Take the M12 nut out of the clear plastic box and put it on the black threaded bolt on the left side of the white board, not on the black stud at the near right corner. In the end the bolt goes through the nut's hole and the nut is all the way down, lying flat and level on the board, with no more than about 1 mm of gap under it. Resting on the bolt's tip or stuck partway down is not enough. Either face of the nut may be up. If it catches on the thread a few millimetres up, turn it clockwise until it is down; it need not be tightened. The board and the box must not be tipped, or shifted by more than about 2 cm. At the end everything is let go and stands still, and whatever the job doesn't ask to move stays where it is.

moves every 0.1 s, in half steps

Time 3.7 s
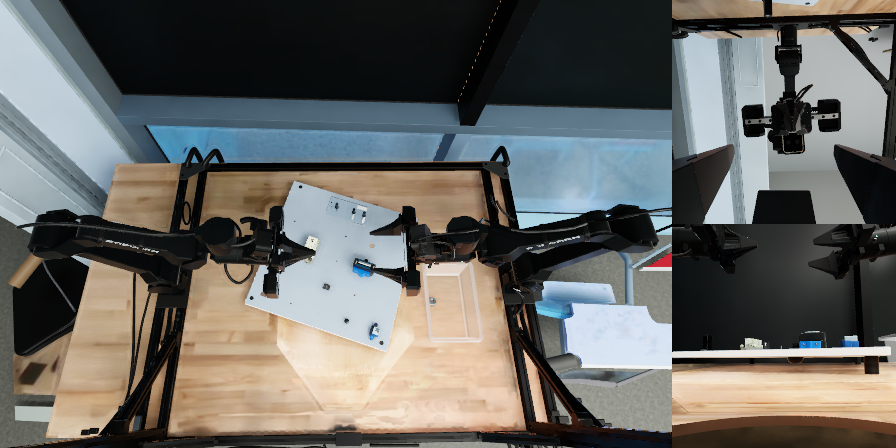C566 R517701324401515502498498400080

R525516494499500488500
R550530487499500478500
R581554479500498451492
R601568477501498428492
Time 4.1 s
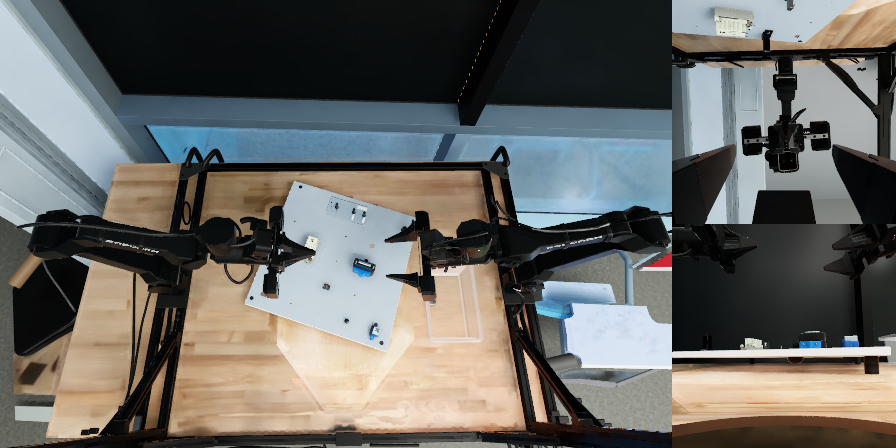C566 R528708321407537501498498400075

R610570476500498417485
R609568477499498415489
R606566476499498415485
R607570478500498414490
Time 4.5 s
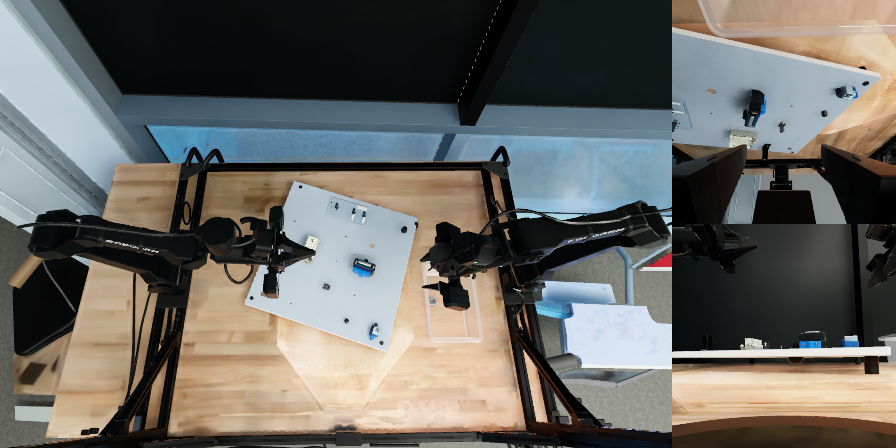C566 R551721317444583500499500400057

R594588480501498421491
R582606484501498426500
R552596490499498454500
R530578494499498478500
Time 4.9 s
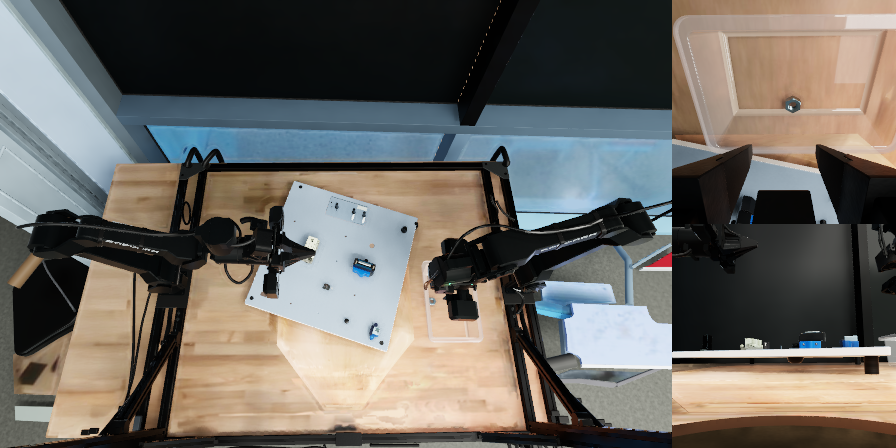C566 R565739314483598500499500400051

R510542497
R502512499
hold
hold
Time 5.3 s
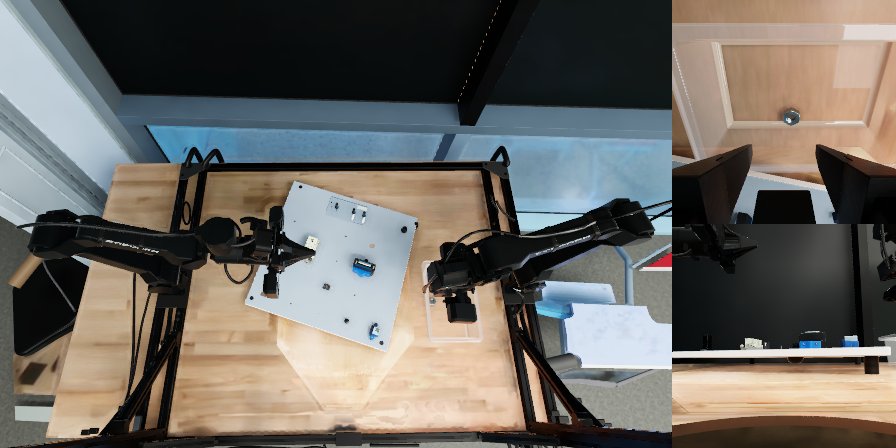C566 R566742314484599500500500400051

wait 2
R492524496
R486550490500500503500
R490568493
R496570498
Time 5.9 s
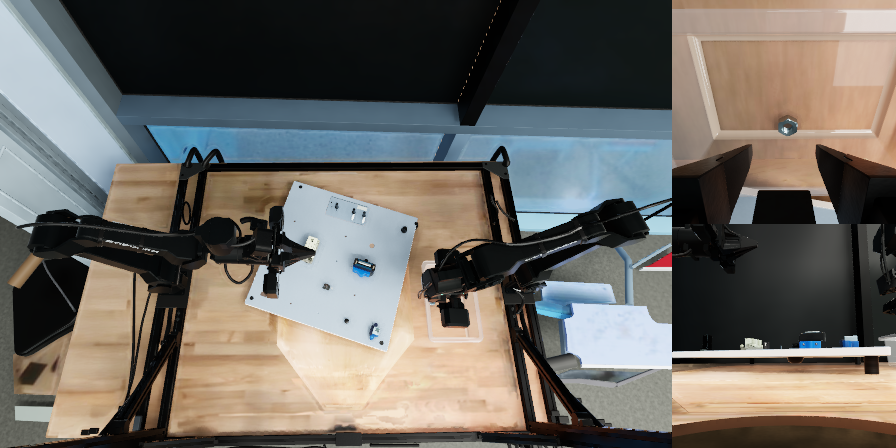C566 R564752313483599499500499400051

R501558502
R502542499
R500520500
R501506502
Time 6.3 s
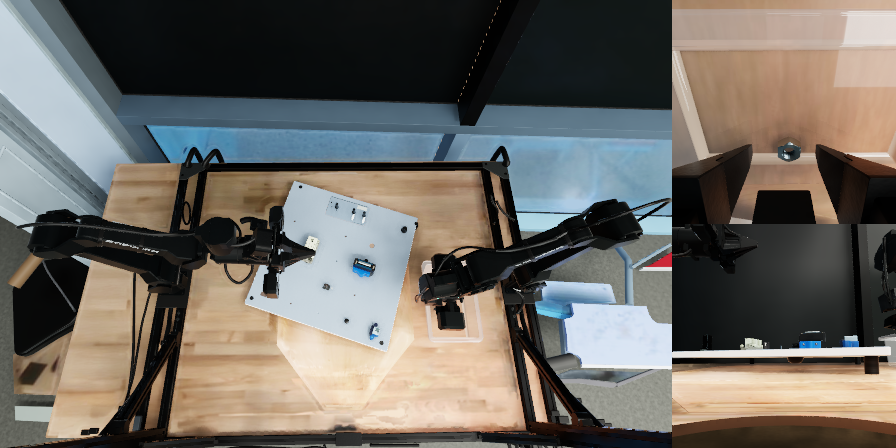C566 R564759313483599500500499400051

hold
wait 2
R500504500
R502508499
R500508500
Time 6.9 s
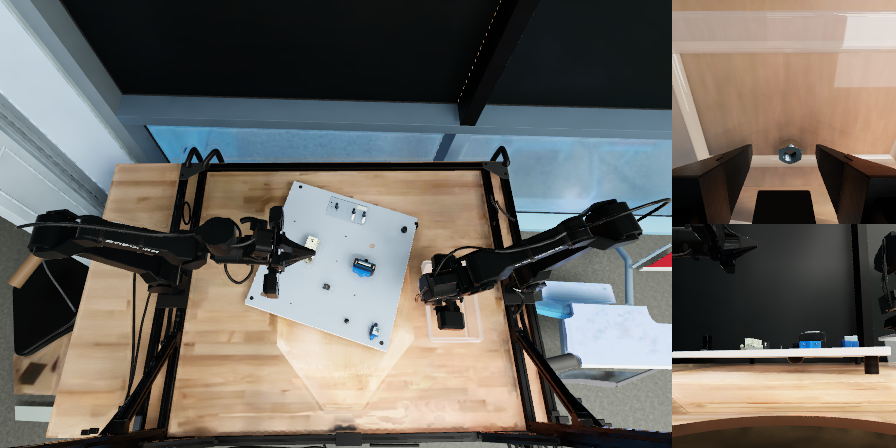C566 R565760313483599500500500400051

R500508500
R502508499
R503508500
R500508500
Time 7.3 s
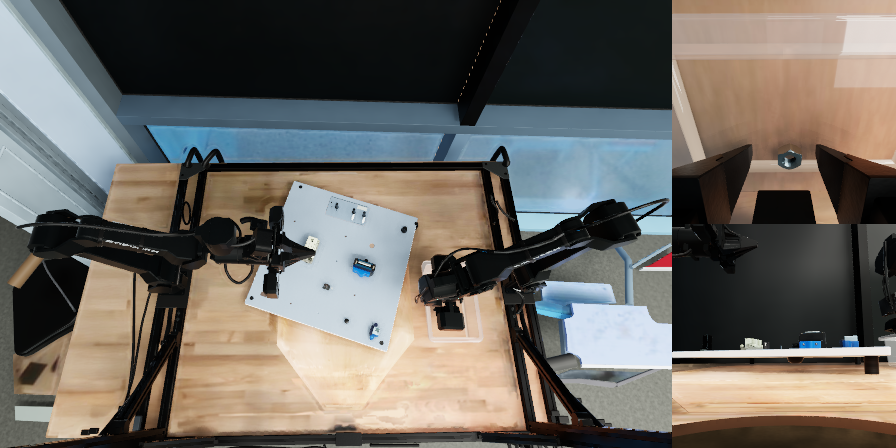C566 R565761313483599500500500400051

R500508500
R498508501
R500500500
R500500500
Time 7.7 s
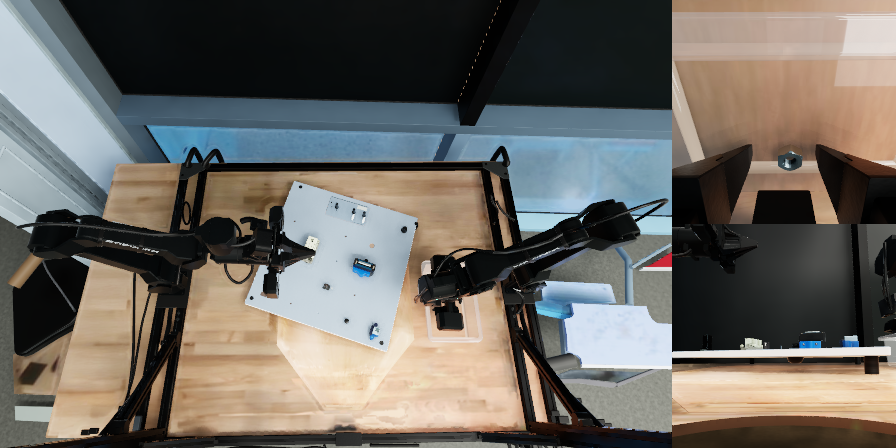C566 R564761313483598500500500400051

R499500498
R500498500
R503496500
hold
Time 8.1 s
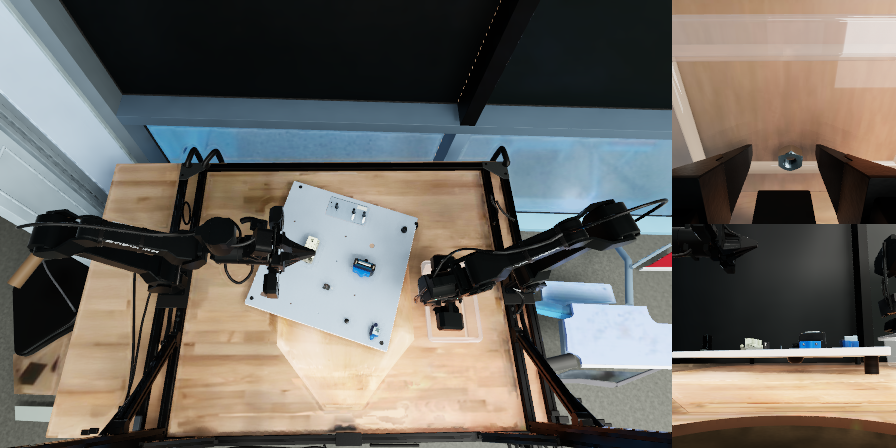C566 R565761313483599500500500400051

hold
hold
hold
R495500496
R489500495
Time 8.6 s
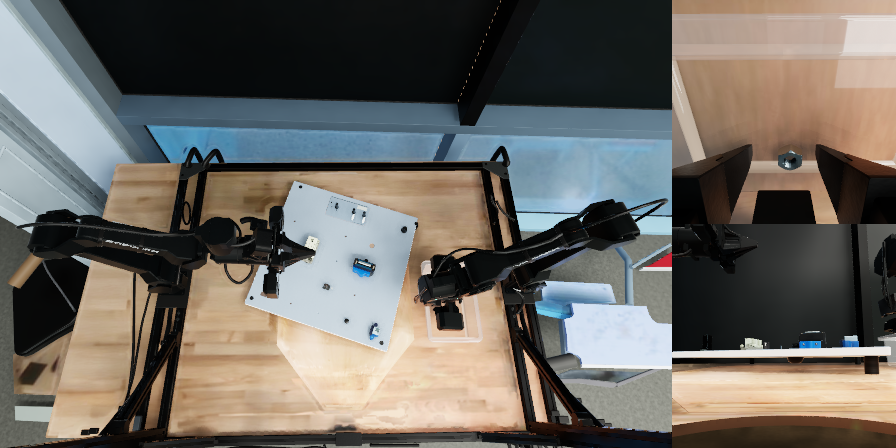C566 R564761312483599500500500400051

R488498496
R492498499
R496500501500500503460
R497500500501500502460
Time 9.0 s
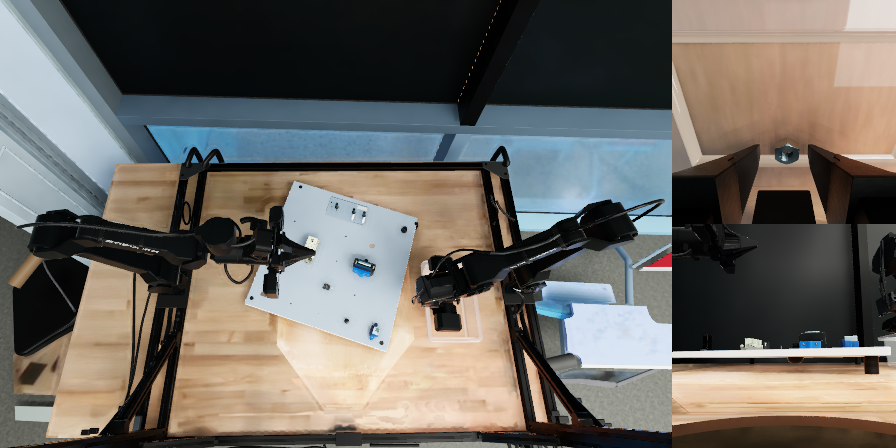C566 R563761312483598500500500400028

R500500500500500500462
R500500500500500500481
R500500500500500500482
R500500500500500500482
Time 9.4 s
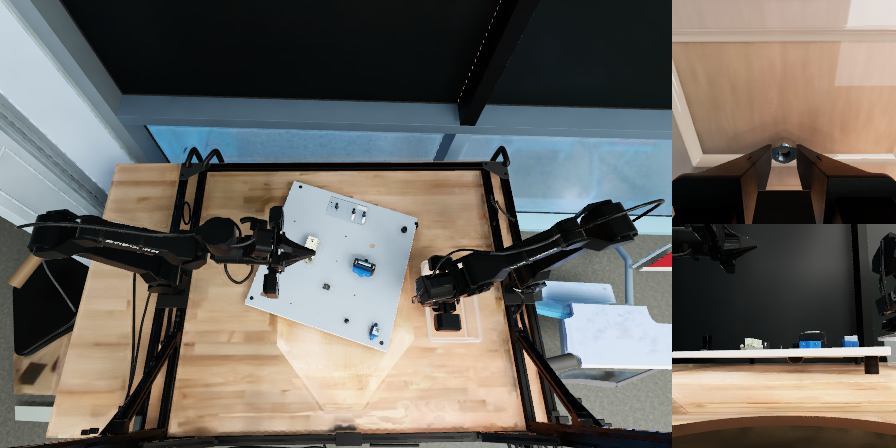C566 R563761312482598500500500400019

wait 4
R502474499
R506448498
R507410493501496502490
R513390491500494500490
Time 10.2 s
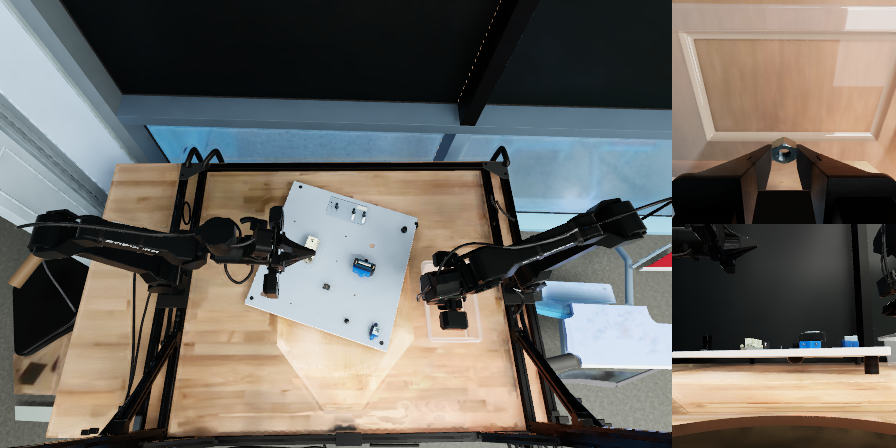C566 R564748311483598500502500400019

R492402489500478503490
R476430490501464502490
R444464483503442500490
R422488479503430500490
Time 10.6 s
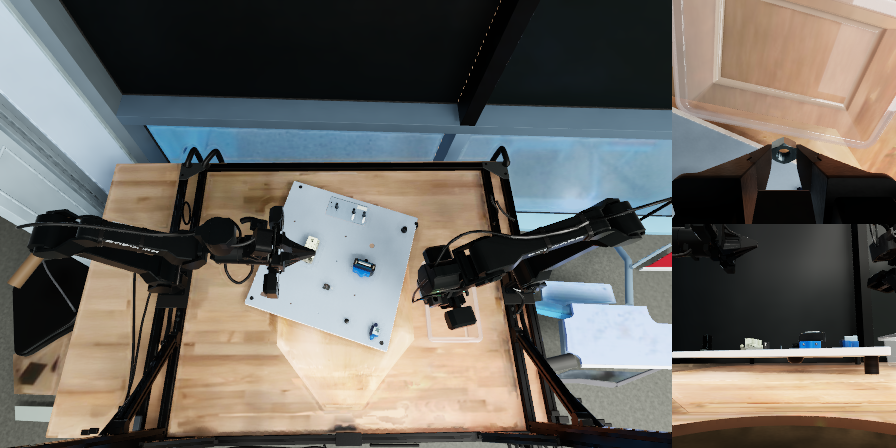C566 R556737309483598495530500405019

R413502478501422502490
R416506479501418502490
R418506482503418500490
R420506481504416502490
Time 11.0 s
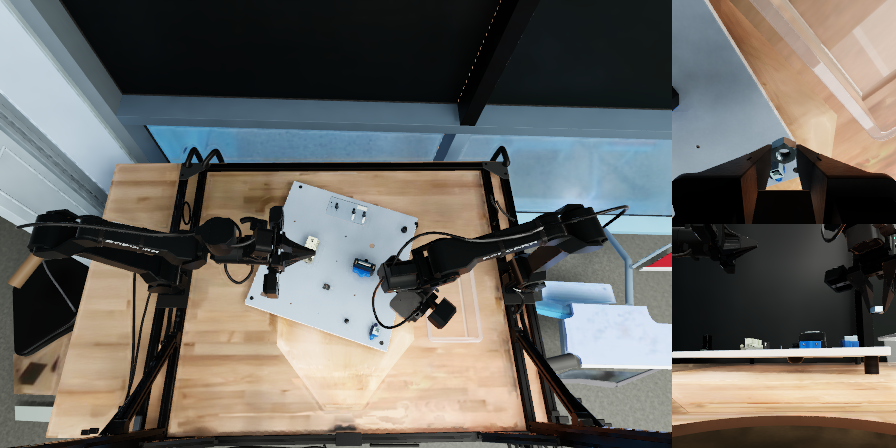C566 R539738305488598486577500436019

R420506481504416502490
R420506481501416502490
R415508480501418502490
R406510478503418500490
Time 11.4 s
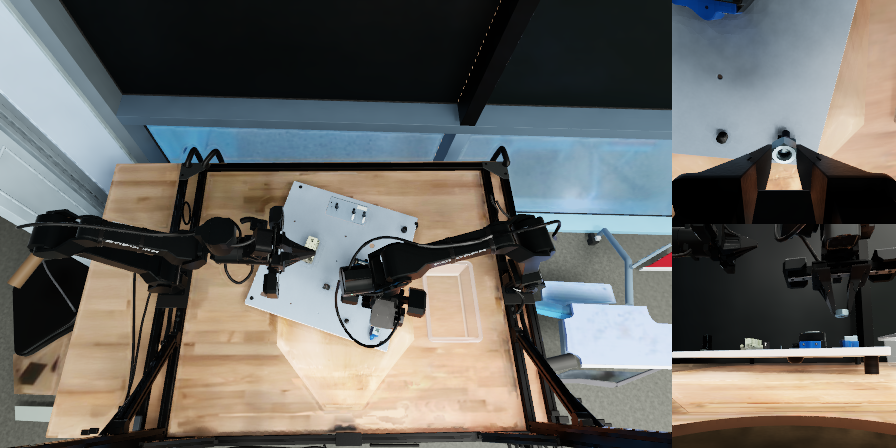C566 R522740301497598482599501489019

R406520478504426502490
R409528479502436503490
R440532484502466499490
R461528491500490500490
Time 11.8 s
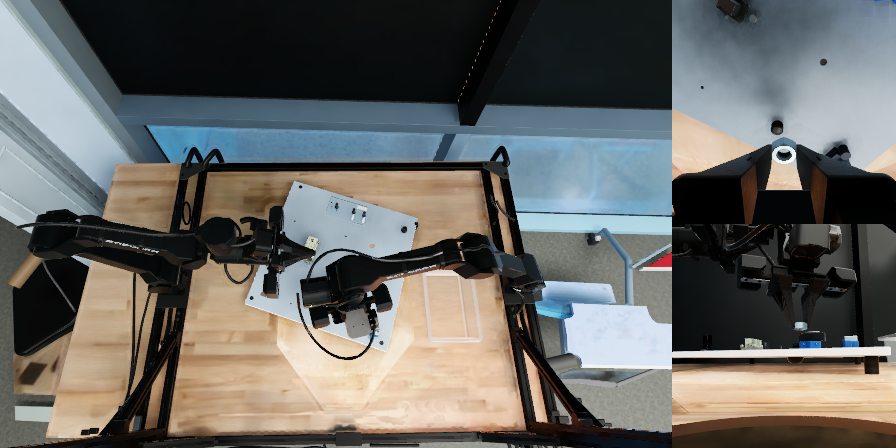C566 R507747297503598483597501524019

R484516494
R493506497
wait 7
R499504496
R498504497
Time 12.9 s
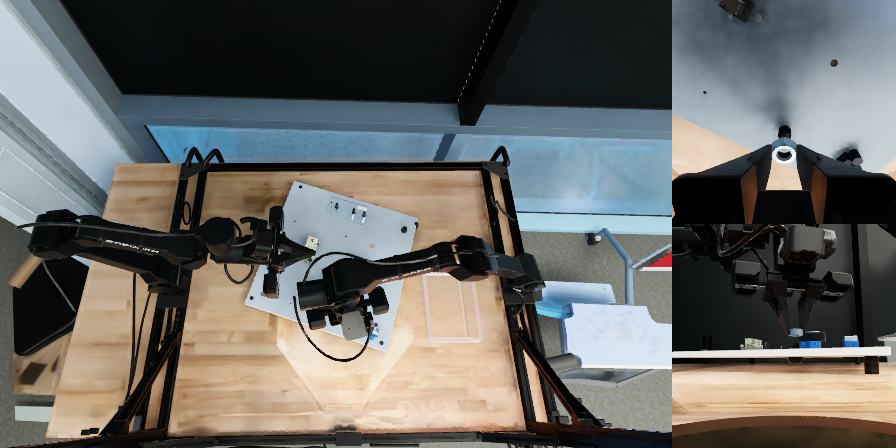C566 R506748297503598483597501523019

R499508498
R500510500
R500512500
R500512500
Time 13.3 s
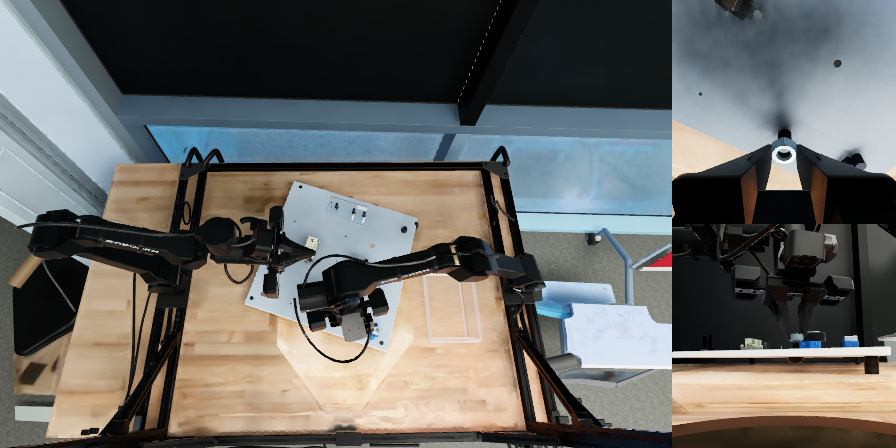C566 R506750297503598483597501524019

R500510500
R503512500
R502514499
R500514497
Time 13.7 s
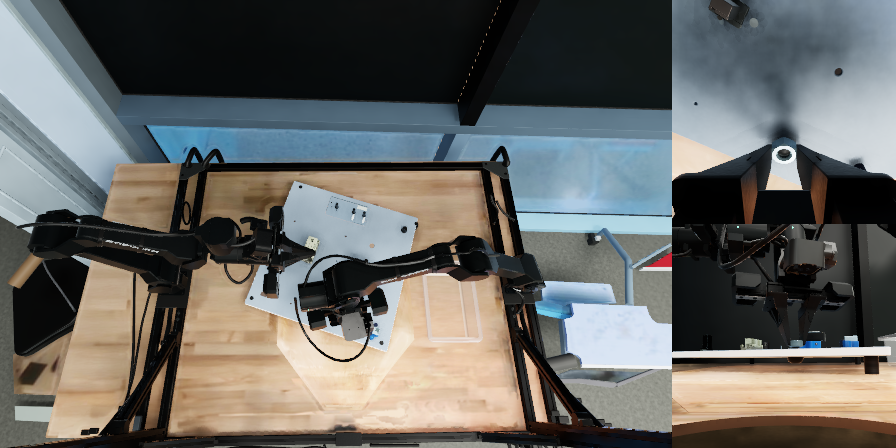C566 R506752297503599483597501523019

R500510497
R500510497
R503514498
R500500500
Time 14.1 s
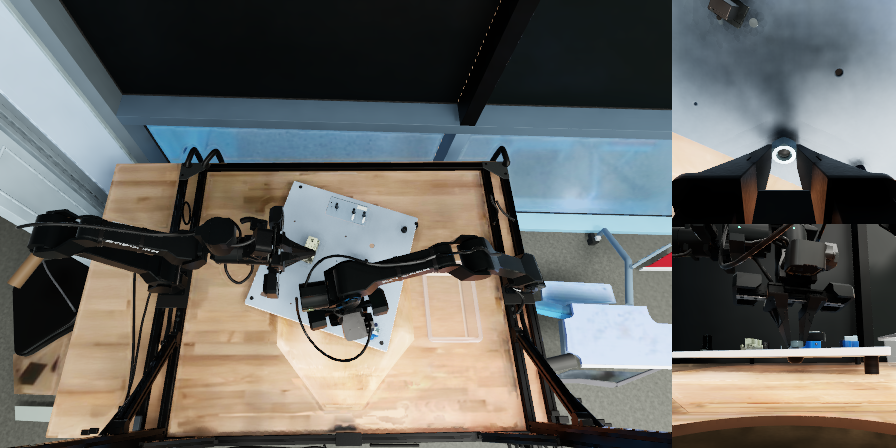C566 R506753297502599483597502523019

R500500500
R500506497
R502506499
R502506499
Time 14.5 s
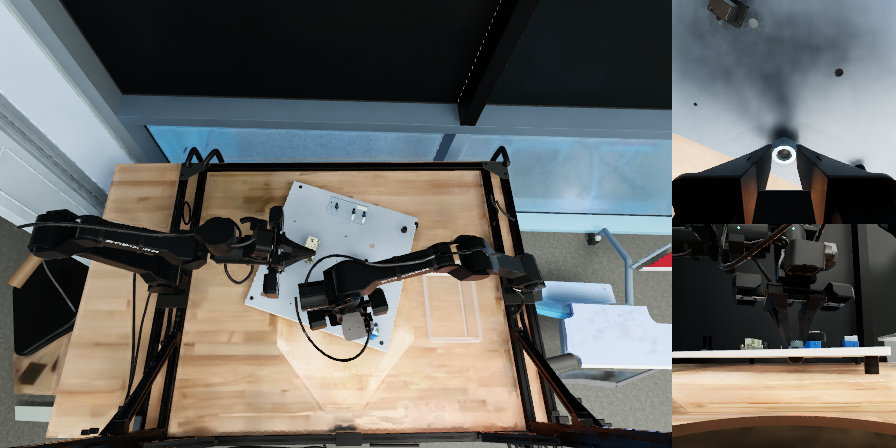C566 R506753297502598483597502523019

R502504499
R500504497500516500490
R500504497498532501490
R502506499497542500490
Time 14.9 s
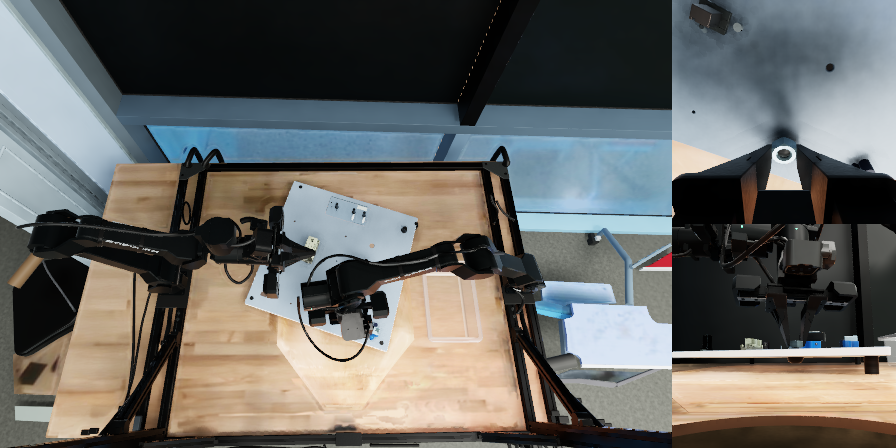C566 R506753297499598483600503509019

R500506497499540498490
R502508499498540497490
R500506497499540498490
R500506497499540498490
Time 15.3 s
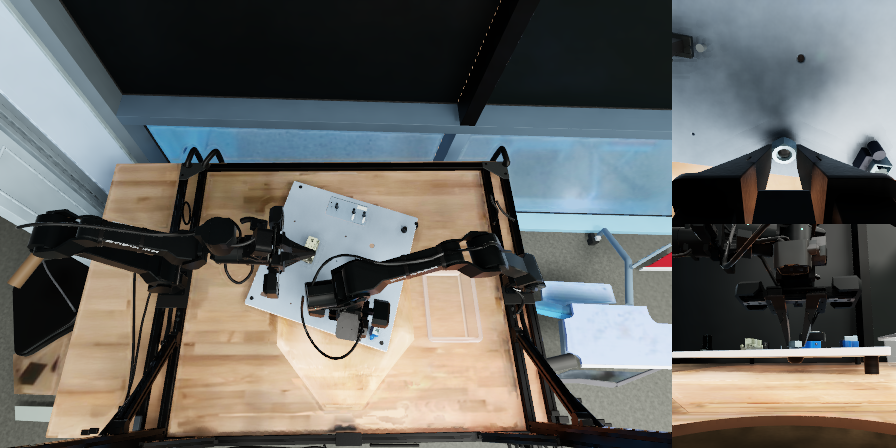C566 R506753297494598483598502481019

R502506499497540500490
R502504499497540500490
R502506499499542498490
R500506497498542497490
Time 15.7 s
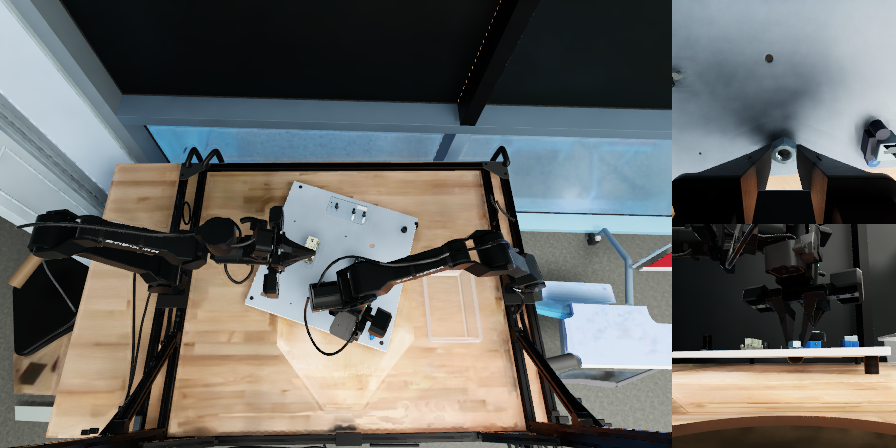C566 R506753297490598485589502454019

R500506497496540498490
R502506499497540500490
R502506499499540498490
R500504497499540498490
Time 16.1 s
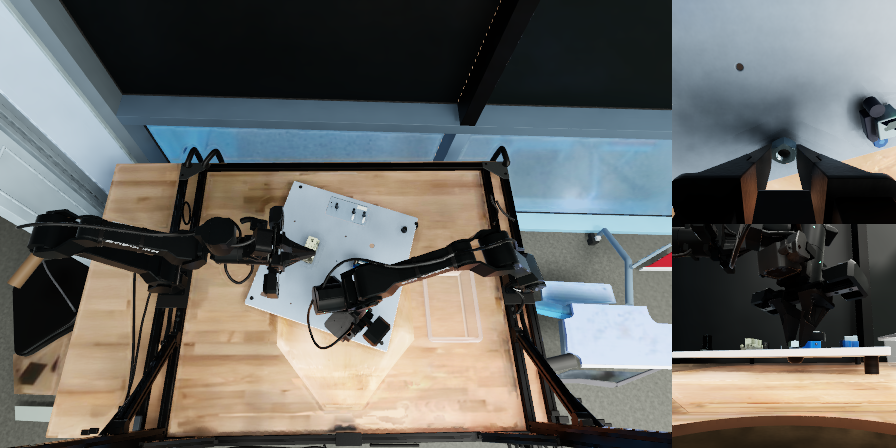C566 R506753297486598488572502431019

R502506499497540500490
R500506500497540500490
R500506500499540498490
R500506497498540497490
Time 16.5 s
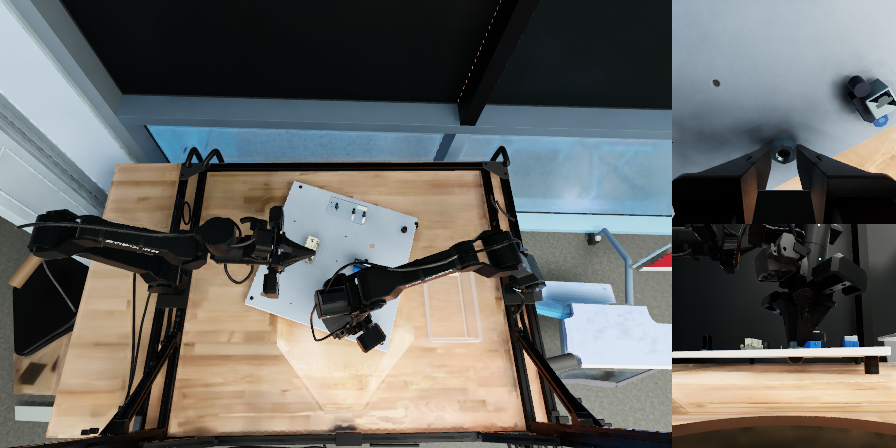C566 R506753297483598491550501414019

R502504499496542498490
R502504499497542500490
R502506499499540498490
R500506500499540498490
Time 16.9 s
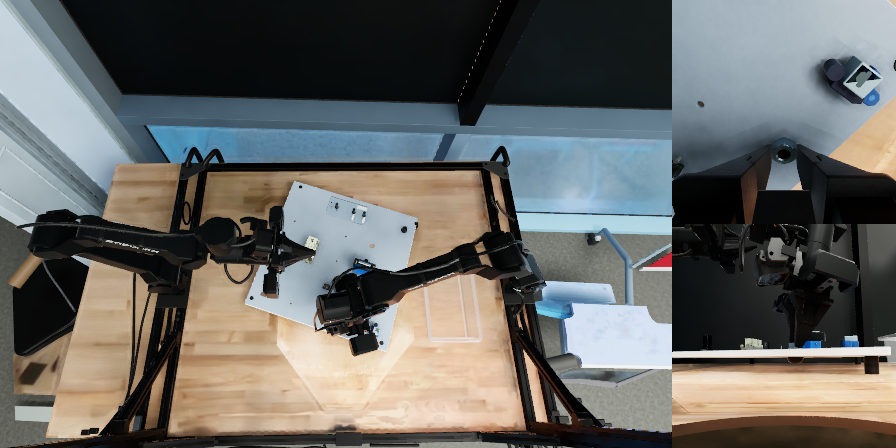C566 R506753297481598496524501403019

R499504498497540500490
R500504500497540500490
R502506499499540498490
R500506500499540498490
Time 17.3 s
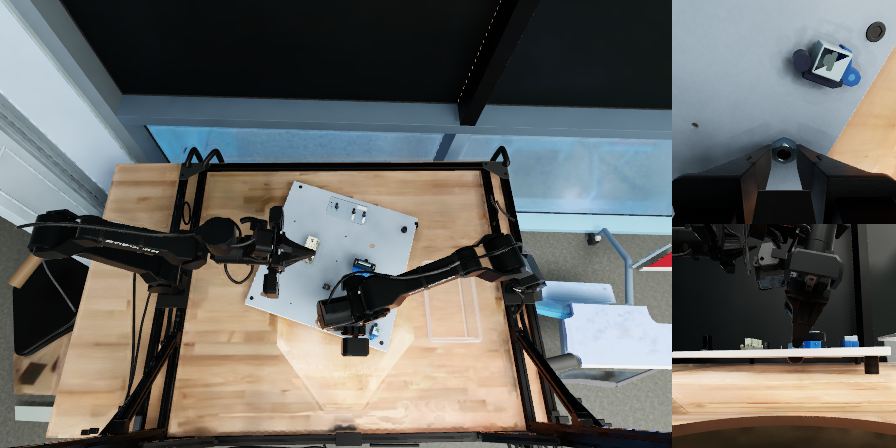C566 R506753297480598501496500400019

R498508501497542500490
R499506498497542500490
R500506497499540498490
R499504498499540498490
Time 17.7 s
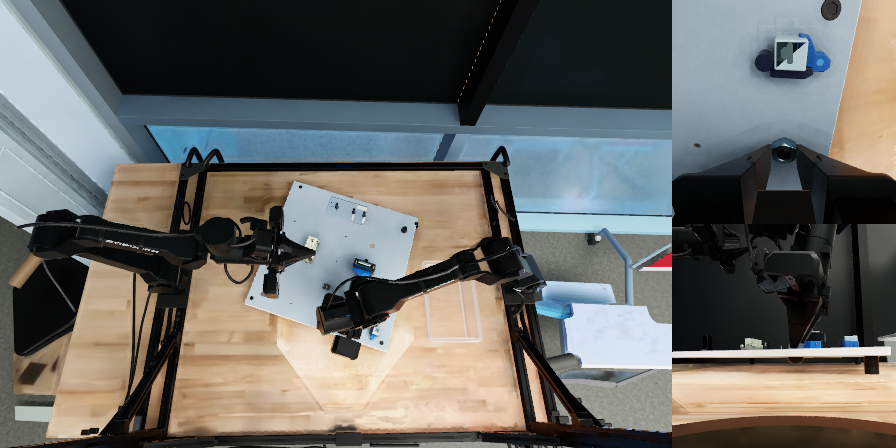C566 R506753297481598506468500405019

R500508497497540500490
R502508499497540500490
R500508500499540498490
R499506498499524498490
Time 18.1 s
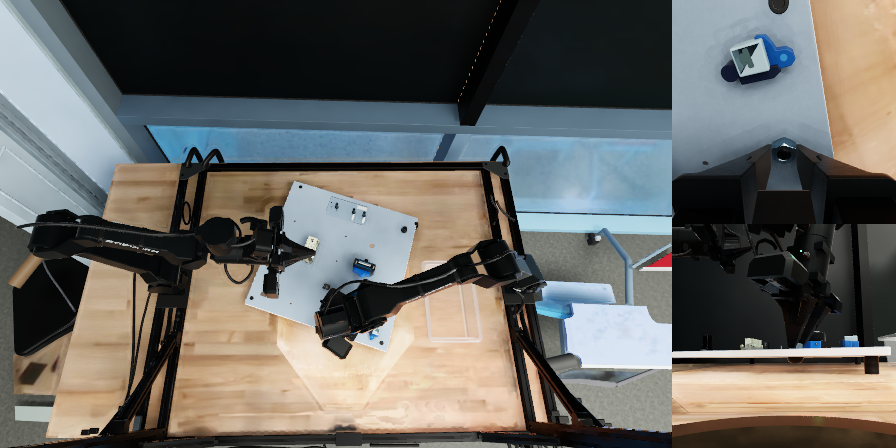C566 R506753297483598510444499417019

R500502497499508498490
R500504500
R500502500
R500500500
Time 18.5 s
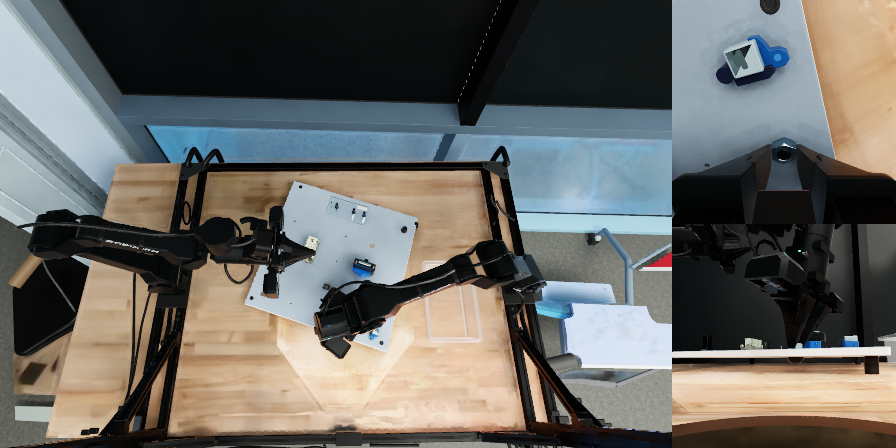C566 R506753297484598510442499418019

R500500500
hold
hold
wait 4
R500502500500500500514
